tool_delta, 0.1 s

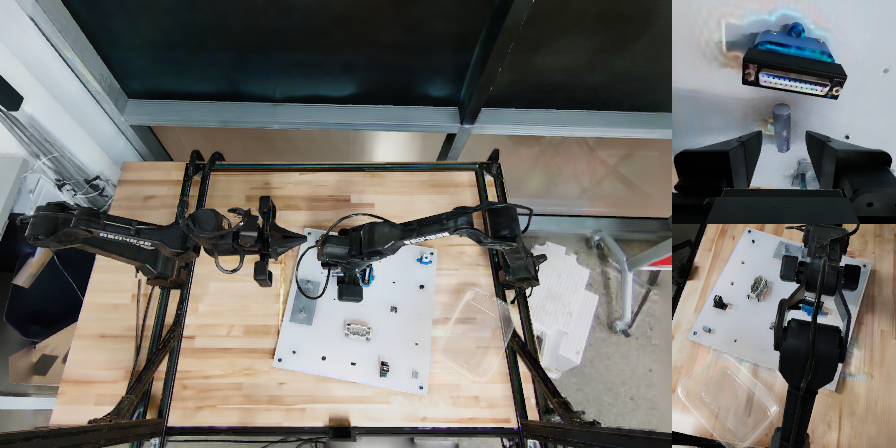R 13 977 308, -29 96 1, -1 1 -100, 39. Camera 1031, 0 91 42, 100 0 0

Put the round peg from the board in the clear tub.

R502500506500500500501
